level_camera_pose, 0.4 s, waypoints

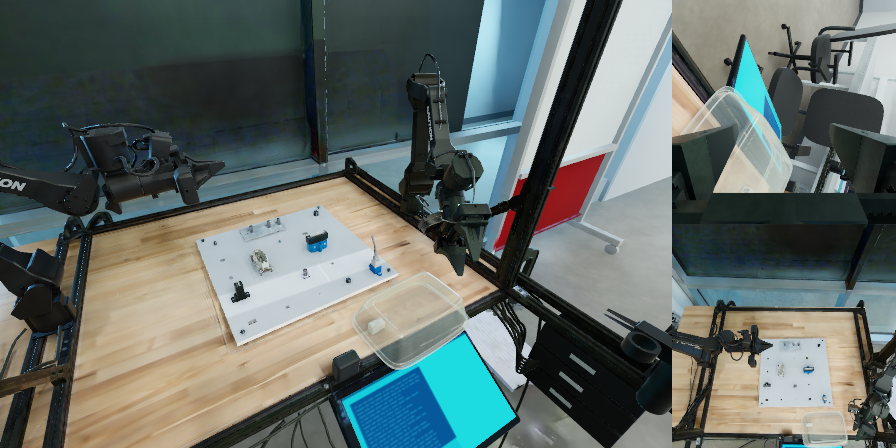R 264 421 517, 3 49 -87, 1 -87 -49, 79. Camera 536, 0 53 85, 100 0 0
R566605379503549413501413451079

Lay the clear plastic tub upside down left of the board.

R565603380503549413501413451080
